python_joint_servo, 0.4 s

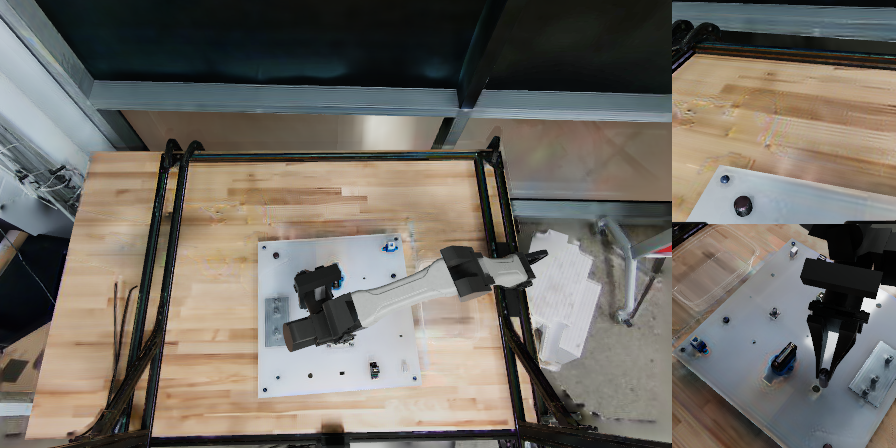R joints 18 137 119 -54 69 79, 530 17 108, 39 -86 -34, -92 -37 -12, 13. Camera 471 268 1065, -2 -37 -93, -100 1 2
arm.servo_j([0.306, 2.393, 2.078, -0.942, 1.208, 1.372])
arm.gripper.move(0.013)

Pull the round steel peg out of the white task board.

arm.servo_j([0.306, 2.405, 2.092, -0.953, 1.208, 1.372])
arm.gripper.move(0.000)
